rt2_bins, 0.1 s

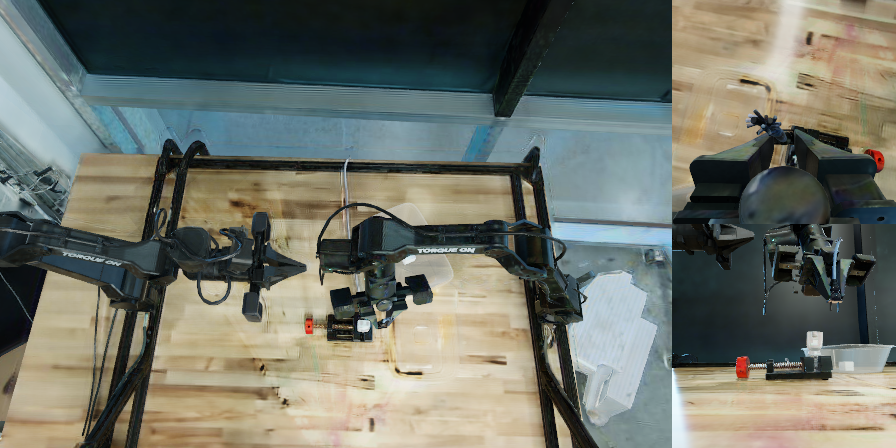R 386 65 143, -11 48 -87, 98 21 -1, 19. Camera 473 269 1082, 1 -40 -91, -100 -3 0

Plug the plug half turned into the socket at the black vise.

0 130 127 128 128 129 125 255
